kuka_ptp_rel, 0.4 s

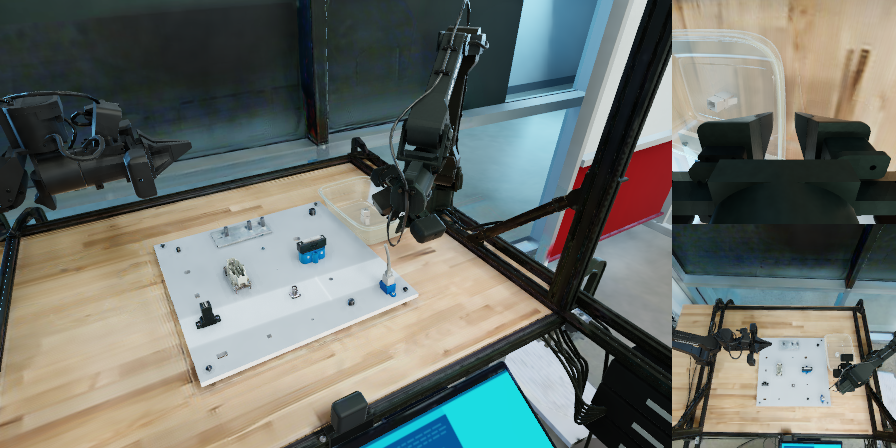R joints 37 81 42 -63 18 36, 160 55 50, 3 -35 -94, -3 93 -35, 22. Camera 633 670 536, -40 -75 -53, -88 47 0

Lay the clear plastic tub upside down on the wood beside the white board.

PTP_REL {A1 -0.87, A2 0.00, A3 -2.01, A4 2.43, A5 0.15, A6 -0.84}
GRIP(20.2)
